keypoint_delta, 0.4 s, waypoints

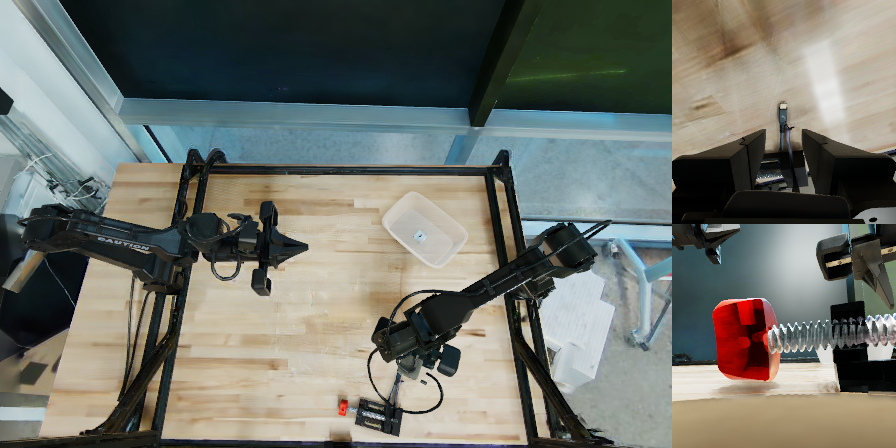R 160 971 118, -8 97 -23, 91 -2 -41, 32. Camera 1047, -1 90 43, 100 1 0

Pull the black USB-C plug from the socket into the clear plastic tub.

R483530456512507542521507541
